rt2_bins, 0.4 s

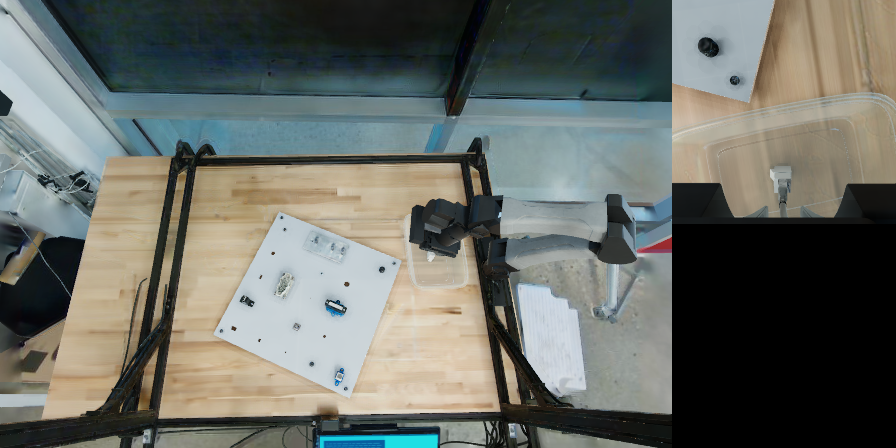R 155 -45 69, 29 -6 -96, -16 -99 1, 28. Camera 450 305 1063, -1 -39 -92, -100 1 1

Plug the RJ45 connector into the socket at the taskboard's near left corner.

0 128 128 122 128 129 128 160
